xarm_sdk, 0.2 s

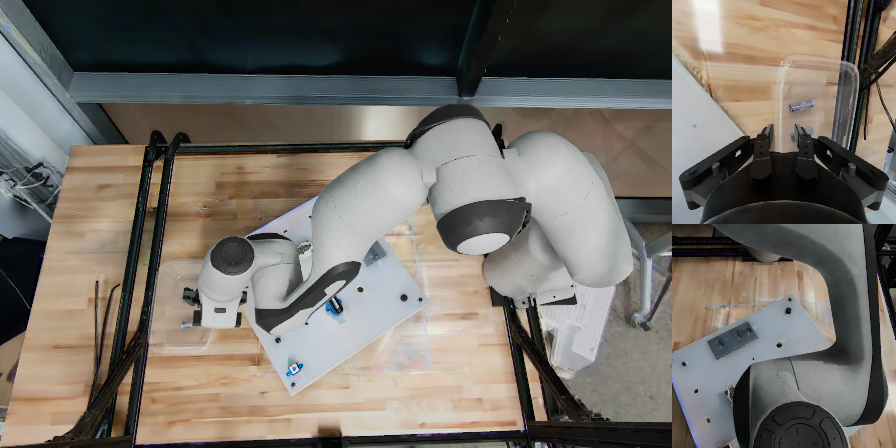R 726 77 52, 33 2 -94, 94 0 33, 34. Camera 468 318 1062, -3 -40 -92, -100 3 2
arm.set_servo_cartesian([726.2, 76.6, 51.9, 160.8, -1.2, 90.7])
arm.set_gripper_position(339)

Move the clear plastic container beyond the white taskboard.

arm.set_servo_cartesian([726.0, 75.8, 55.8, 160.8, -1.3, 90.5])
arm.set_gripper_position(341)
